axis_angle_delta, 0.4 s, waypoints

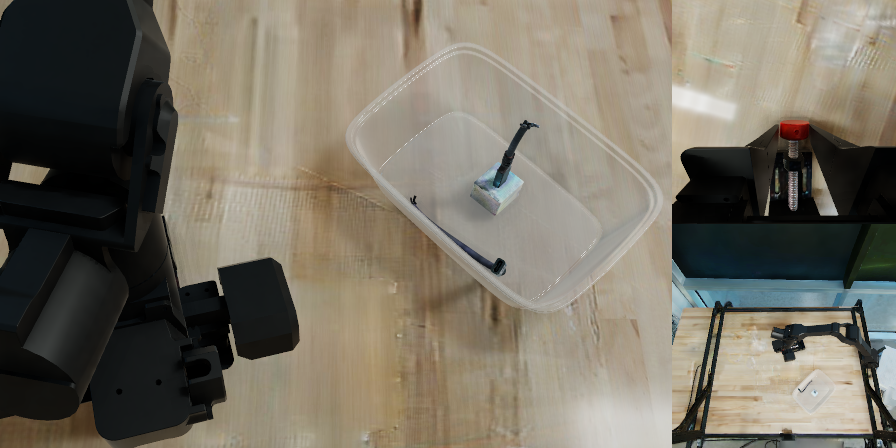R 487 -77 31, 27 1 -96, 27 -96 7, 33. Camera 637 38 556, -47 1 -88, -1 100 1

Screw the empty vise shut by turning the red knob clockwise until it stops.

position: -0.1 0.1 -0.3; rotation: -0.96 -0.27 -0.02 16.2; gripper: 2.8
